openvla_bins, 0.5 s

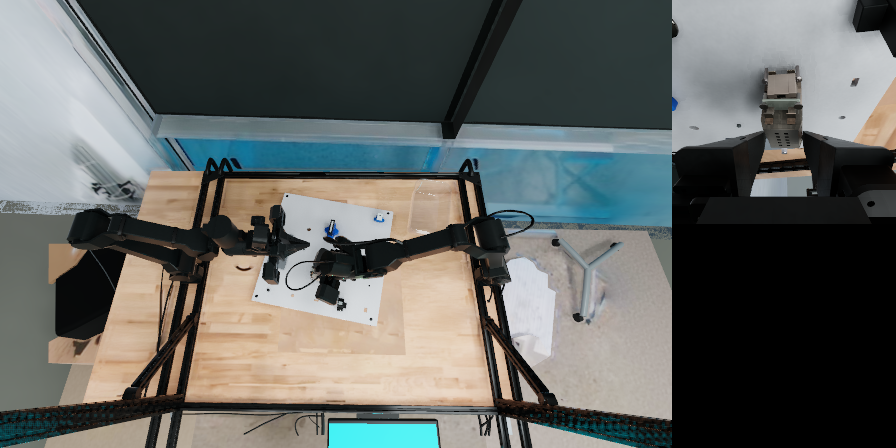R -40 139 966, -58 17 80, -31 86 -41, 33. Camera 1025, -1 -42 -91

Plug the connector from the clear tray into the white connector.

128 129 129 128 128 130 0
